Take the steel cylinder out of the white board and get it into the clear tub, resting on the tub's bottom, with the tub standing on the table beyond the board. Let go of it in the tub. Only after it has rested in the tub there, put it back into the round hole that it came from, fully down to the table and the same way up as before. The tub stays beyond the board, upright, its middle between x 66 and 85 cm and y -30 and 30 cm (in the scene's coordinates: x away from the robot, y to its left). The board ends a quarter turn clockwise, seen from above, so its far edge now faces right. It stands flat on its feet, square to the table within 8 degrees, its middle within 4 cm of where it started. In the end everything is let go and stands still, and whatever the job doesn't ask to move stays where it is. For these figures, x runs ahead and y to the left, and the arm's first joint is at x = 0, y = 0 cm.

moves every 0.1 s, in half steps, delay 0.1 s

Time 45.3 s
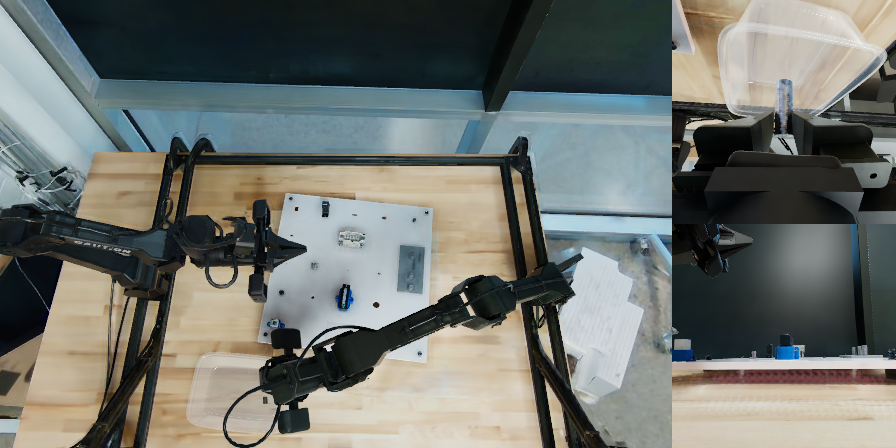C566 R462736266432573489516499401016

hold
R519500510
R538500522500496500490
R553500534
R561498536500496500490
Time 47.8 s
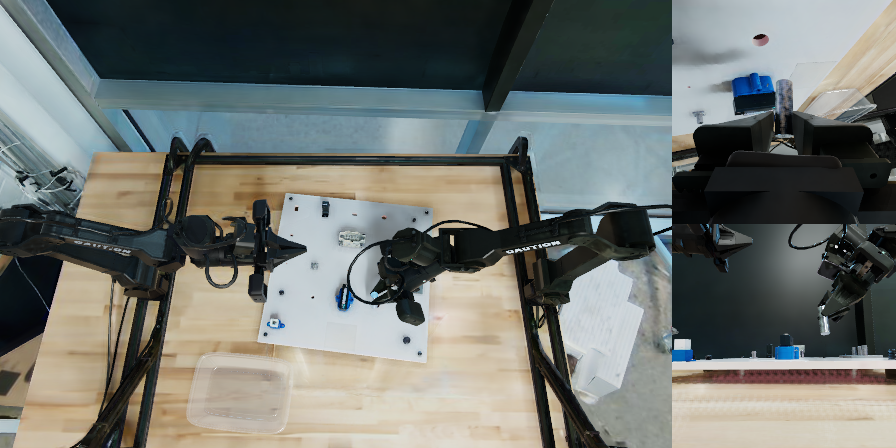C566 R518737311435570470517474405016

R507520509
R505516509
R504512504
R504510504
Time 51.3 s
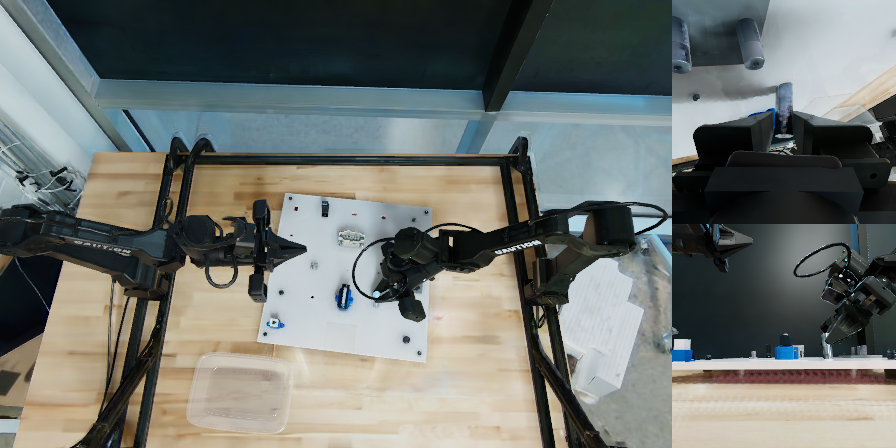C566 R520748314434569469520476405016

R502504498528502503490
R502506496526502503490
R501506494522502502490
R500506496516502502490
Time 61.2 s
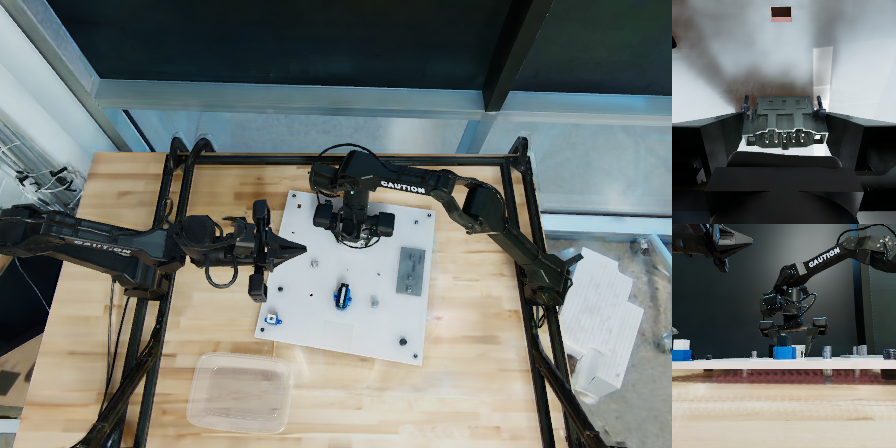C566 R509753352499595469598495481063

R515490495500540502490
R513490491500540502490
R513490491500538502490
R513490493500538502490
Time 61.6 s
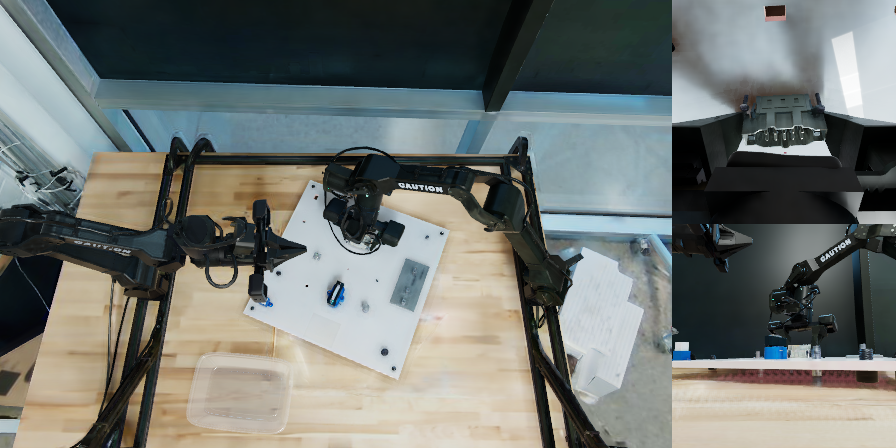C566 R512753350492595471589494455063

R513488493500538502490
R513488495500538504490
R512490497500536504490
R510490499500536502490
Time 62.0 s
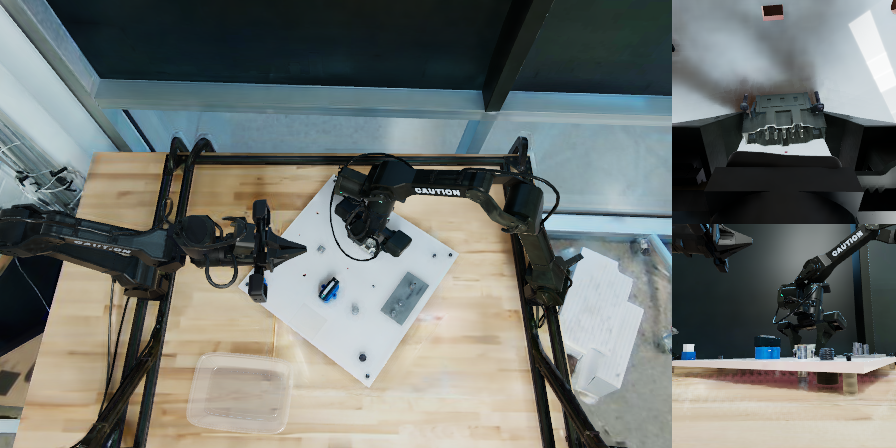C566 R516753348485596474575494434063

R510490499502534502490
R508488499502534502490
R506488501502534504490
R504486502502534504490
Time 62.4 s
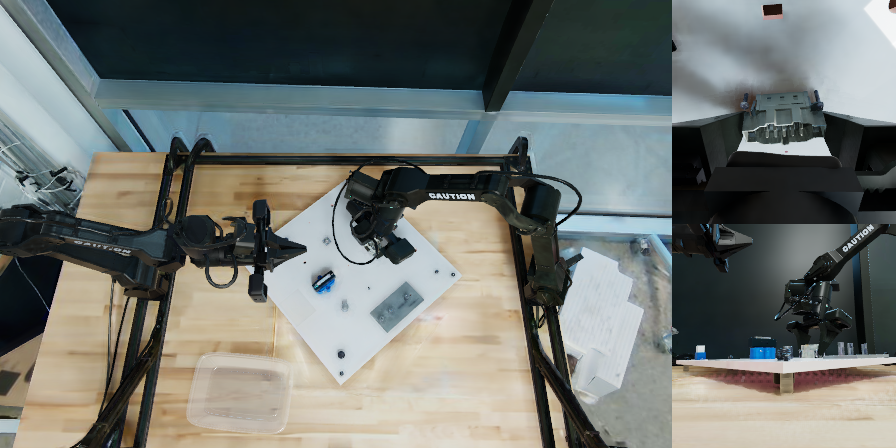C566 R519752347481596480558494419064

R504488502500536504490
R498488500500536504490
R494486497502534504490
R493488493502534502490
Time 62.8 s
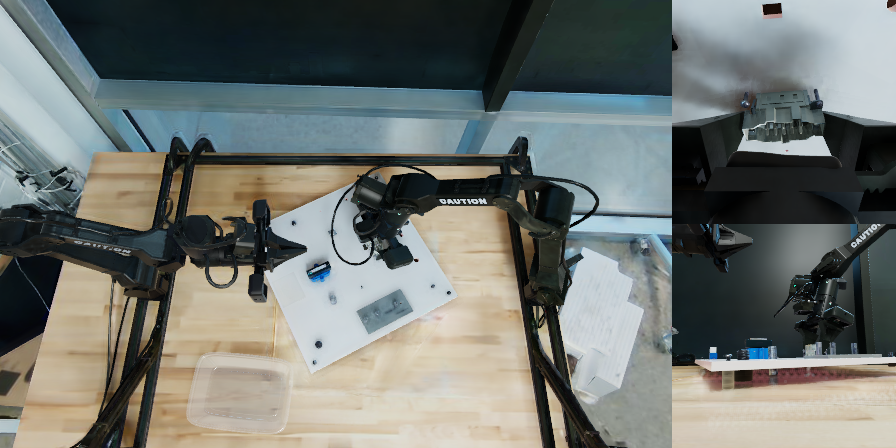C566 R520752346477596485537495407064

R489488489502534502490
R484486484502532504490
R480486482502532504490
R478486480502528504490
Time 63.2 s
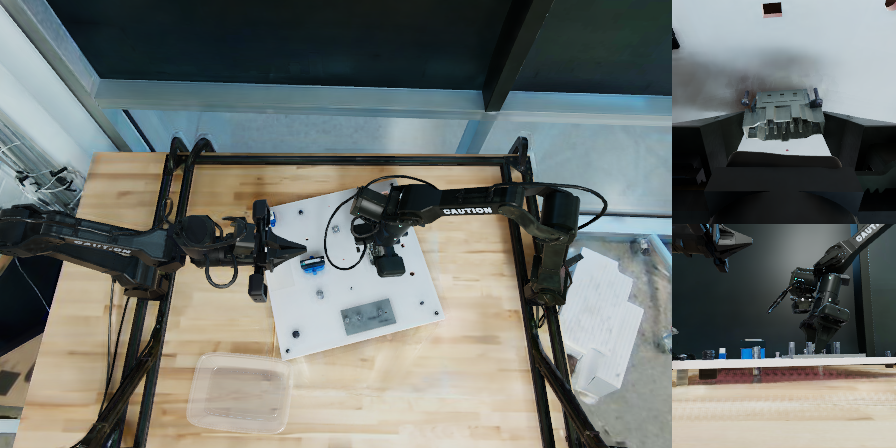C566 R519751343475596492516496401064

R478486480502524504490
R482488484502518504490
R483486488501514506490
R485488490500510504490
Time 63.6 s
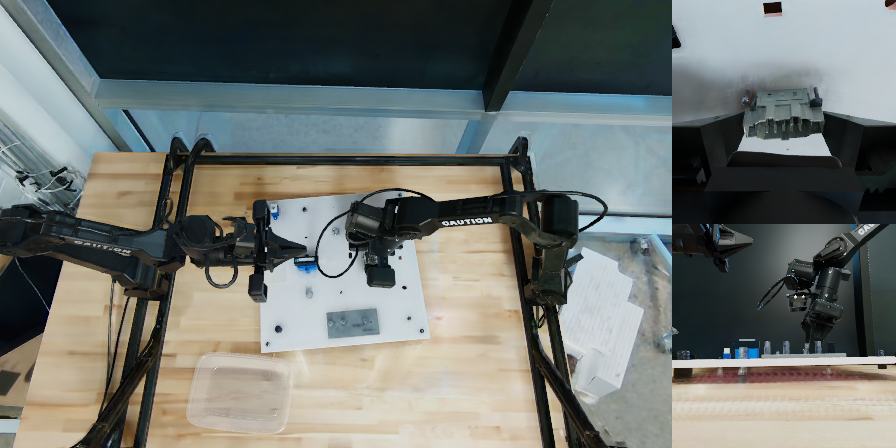C566 R516751338474597496501497400064

R487488491500508504490
R487488491502508504490
R487488491502508504490
R487488493502508504490
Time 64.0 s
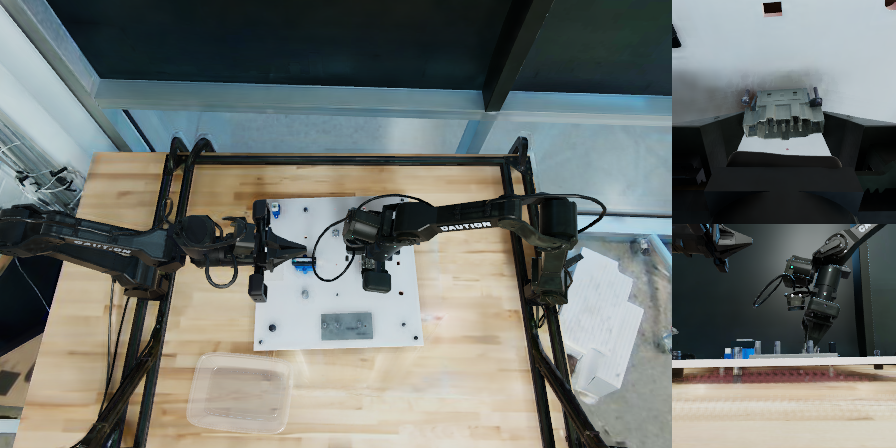C566 R515751336474597498496497400064

R486488495500506504490
R488488499499504506490
R492488501
R494488503
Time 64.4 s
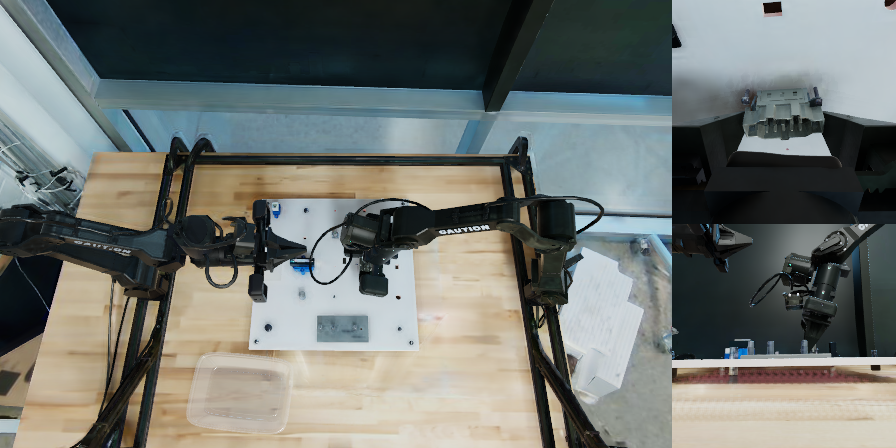C566 R514751335474597499493497400064

R494488503
R494488503
R494488501
R494490501
R494492501
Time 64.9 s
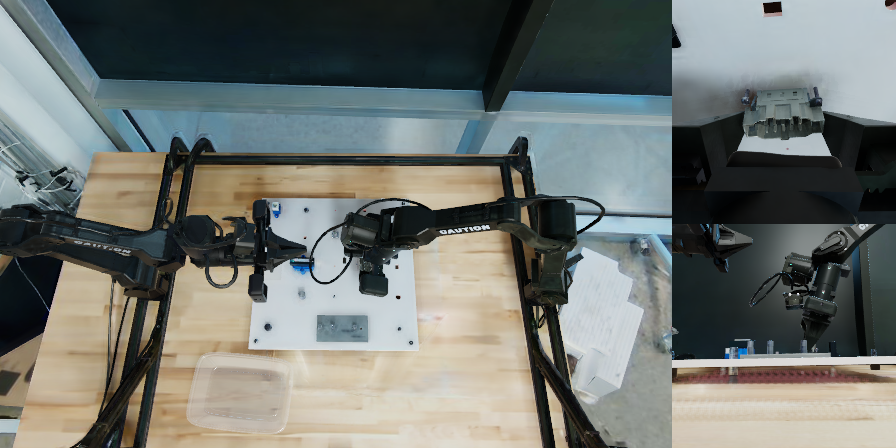C566 R514751335474596499492497400064

R496492504
R496498504
R496504502
R496500502502500502517
R496496502502500502517
R494492501500500502515
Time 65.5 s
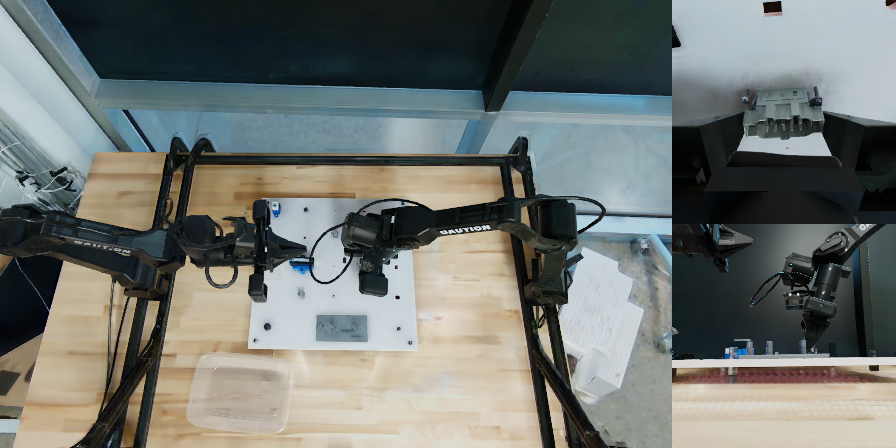C566 R513750335471596499492497400070

R502498500
R504482498
R504464498
R522434500
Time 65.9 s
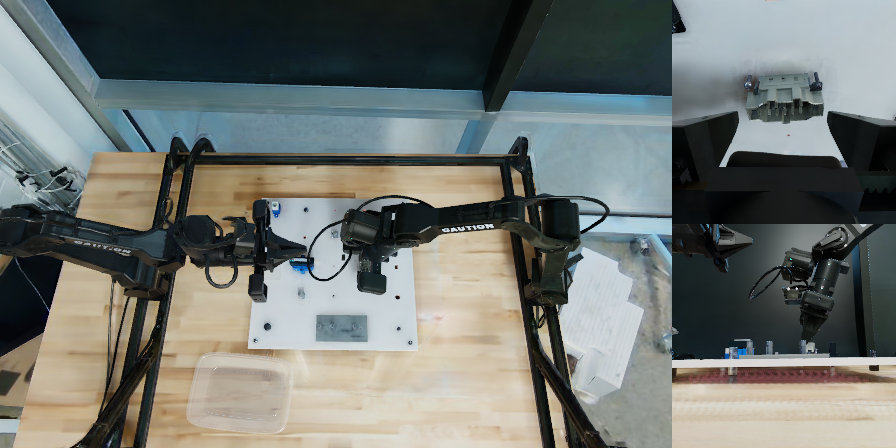C566 R512746335470595500492497400079

R540416500
R562408498
R575412498
R549450497
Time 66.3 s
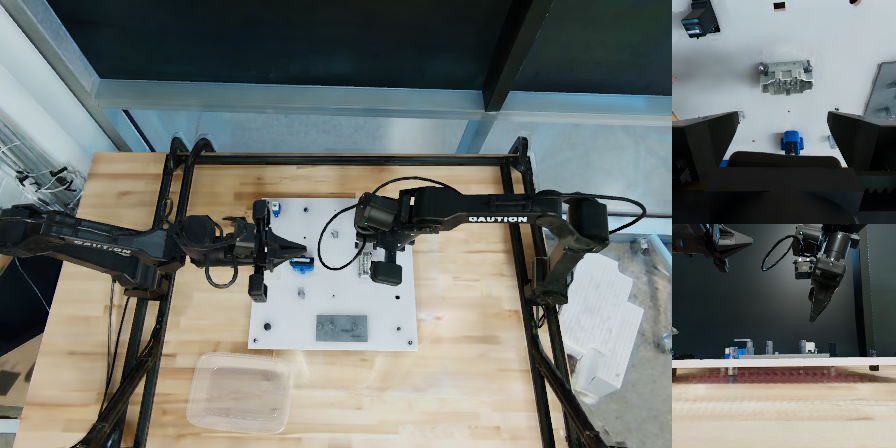C566 R520729335470595500491497400079

R516488500
R500506500
R502506500
R502506498
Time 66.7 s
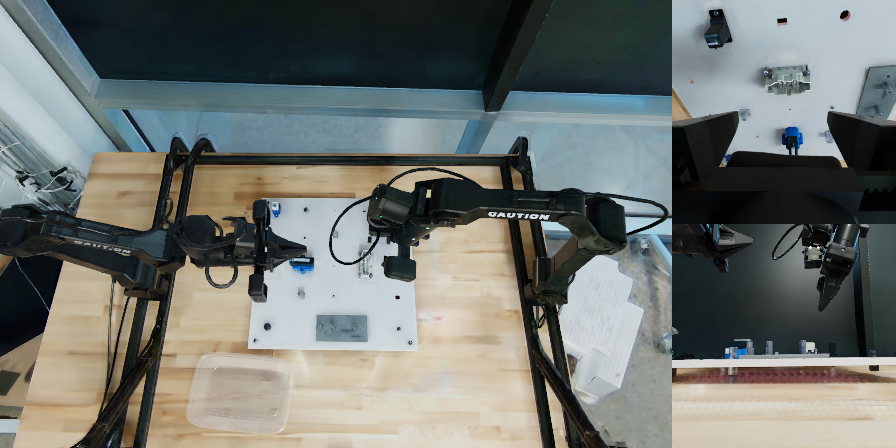C566 R524724335470595500491497400079

R502506498
R502504500
R502506500
R502504500
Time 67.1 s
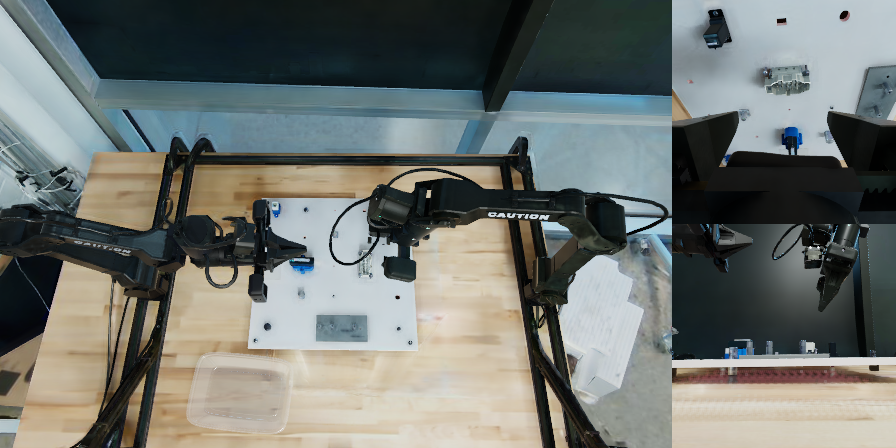C566 R524724335470595500491497400079

R502504500
R502506500
R502506498
R502504498
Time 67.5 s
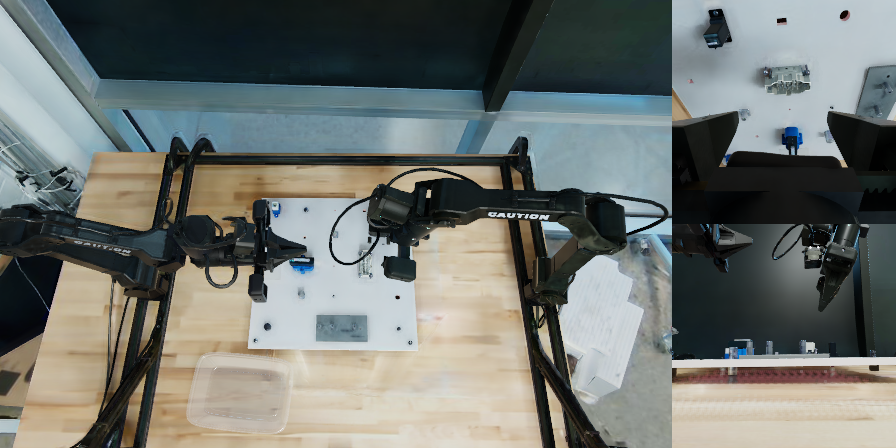C566 R524724335470595500491497400079

R502504500
R502506500
R502506500
R502506498
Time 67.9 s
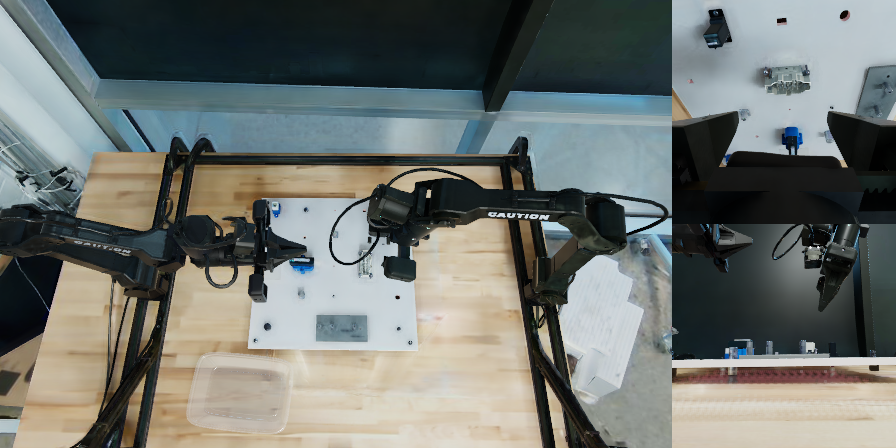C566 R524724335470595500491497400079

R502504498
R502506500
R502506500
R502504500
R502506498
R500504498
R502506500
R502504500
R502506498
R502506498
R502506498
R502506500
R502506498
R502504500
R502504500
R502506500
R502504500
R502504500
done
